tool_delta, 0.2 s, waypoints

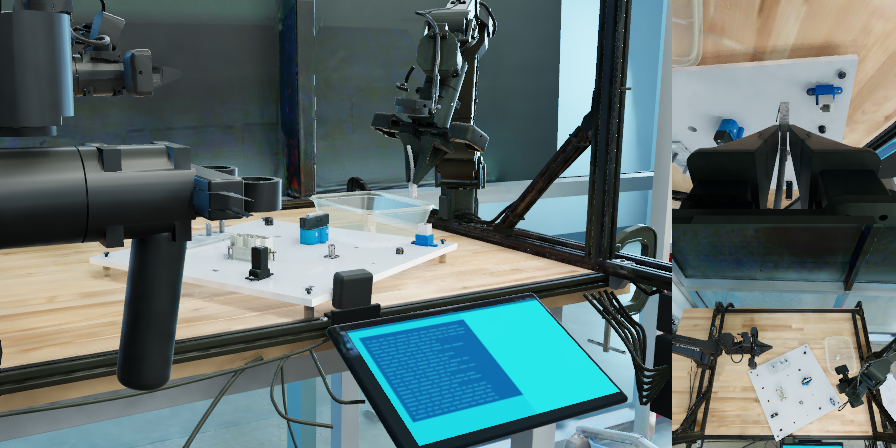R 122 138 1191, -30 93 -23, 75 8 -65, 8. Camera 266, 0 18 98, 100 -1 0

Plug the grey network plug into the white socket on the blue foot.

R489525515498501492492
